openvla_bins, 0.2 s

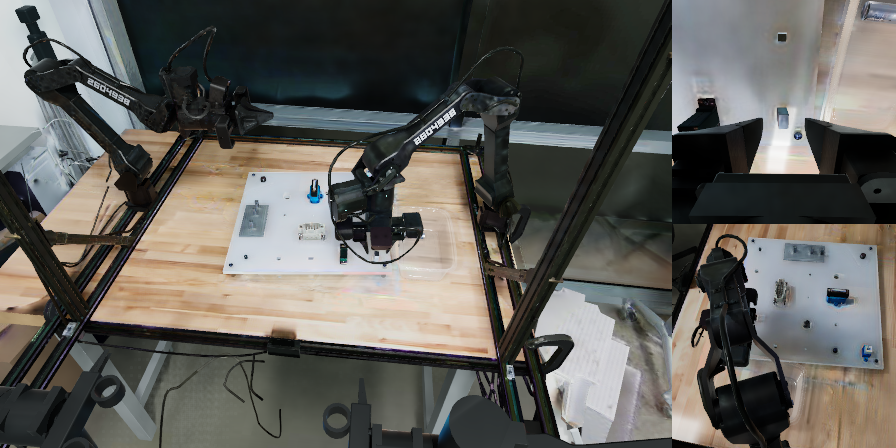R 93 57 963, 4 72 69, 100 -3 -2, 39. Camera 760, 0 -73 -68

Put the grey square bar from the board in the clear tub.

128 131 132 128 128 128 128
